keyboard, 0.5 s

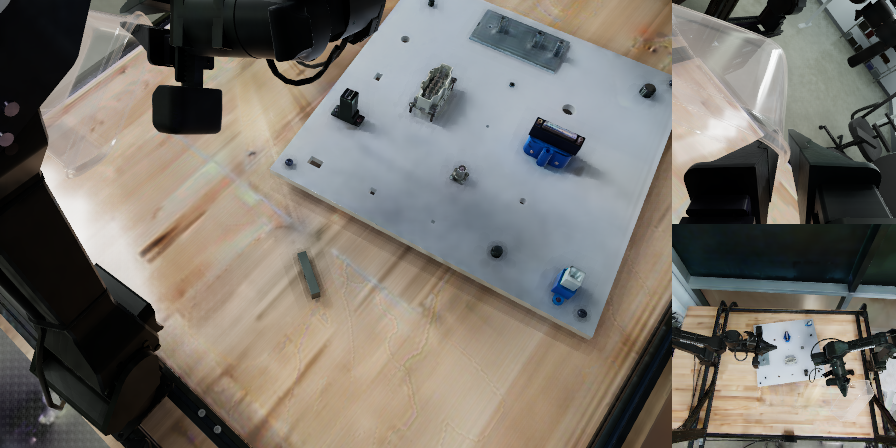R -180 345 381, -85 36 40, 8 -65 75, 6. Camera 551, 1 89 46, 100 -1 0

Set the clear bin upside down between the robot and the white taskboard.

> f36 s2 k11 e8 j14 x6
